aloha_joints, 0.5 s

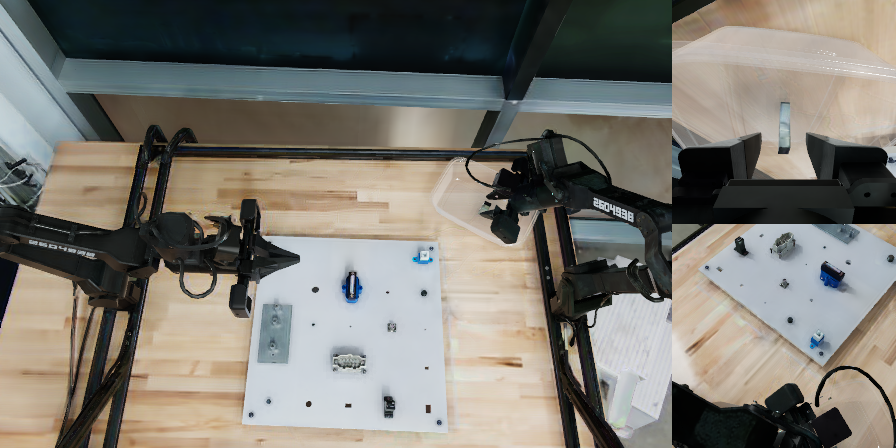R joints -73 73 28 -20 -26 -45, 146 -218 46, 53 -23 -82, 38 92 -1, 42. Camera 466 293 1034, 1 -42 -91, -100 -3 0
[-1.271, 1.282, 0.489, -0.349, -0.454, -0.779, 0.53]

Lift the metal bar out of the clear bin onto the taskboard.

[-1.272, 1.286, 0.491, -0.353, -0.457, -0.783, 0.00]
